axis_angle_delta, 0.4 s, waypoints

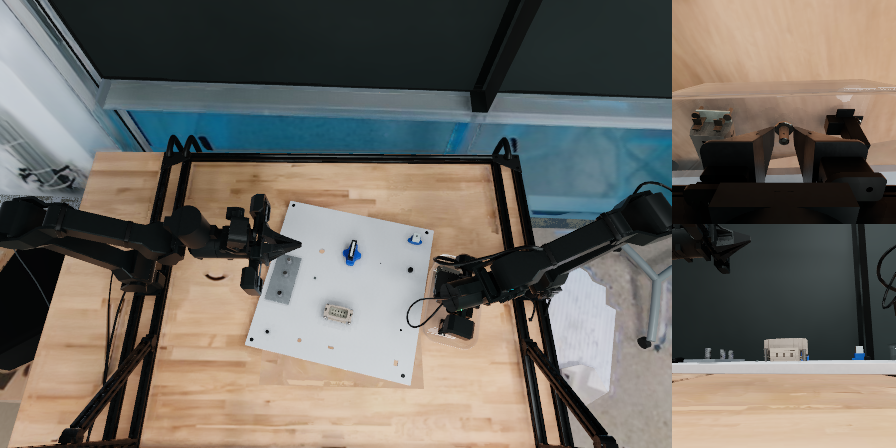R 197 41 26, 27 -7 -96, 25 97 0, 18. Camera 456 307 1022, 1 -42 -91, -100 -2 0

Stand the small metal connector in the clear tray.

position: 0.0 0.0 -0.7; rotation: -0.47 0.88 -0.10 0.1; gripper: 0.0
